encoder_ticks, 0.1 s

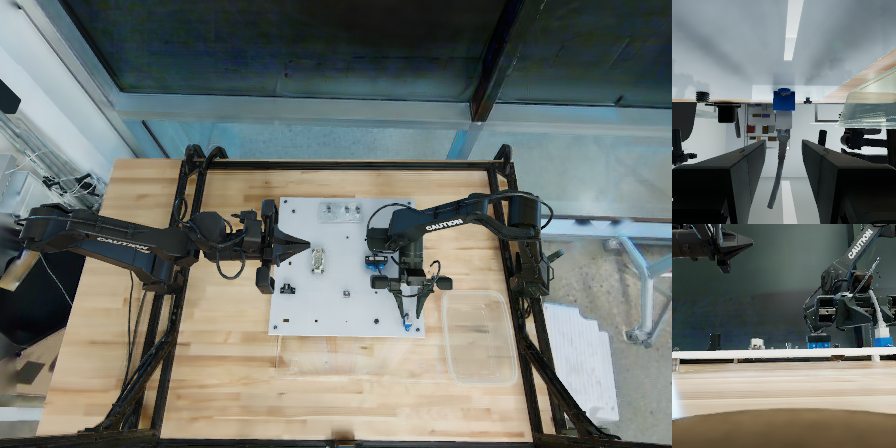R joints -12 116 67 -65 -63 -118, 307 89 80, 0 91 -42, -100 0 -1, 32. Camera 474 304 1031, 1 -43 -91, -100 -1 0
1906,3369,2807,1306,1337,704,32

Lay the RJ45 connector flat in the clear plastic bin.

1918,3363,2794,1336,1332,726,31
